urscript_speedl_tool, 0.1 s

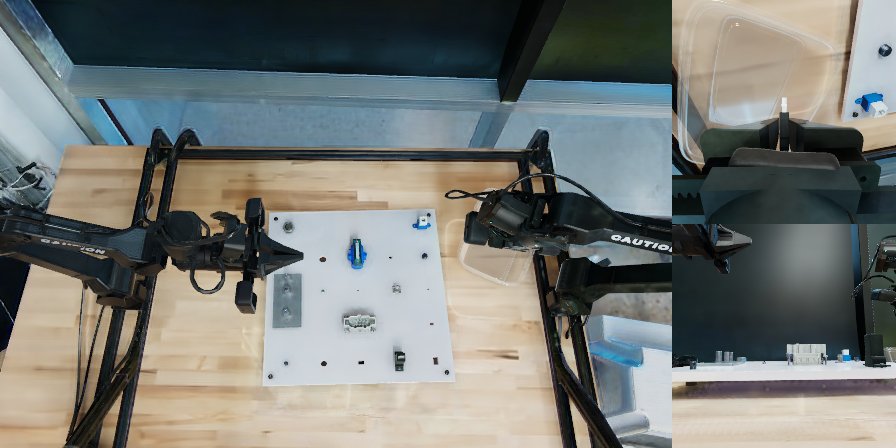R 325 931 406, -12 93 35, -98 -16 9, 7. Camera 1042, 0 91 42, 100 0 0

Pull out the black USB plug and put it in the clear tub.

speedl(in_tool([-0.082, -0.056, 0.049, 0.34, 0.14, 0.48]), a=5)
rq_move(255)
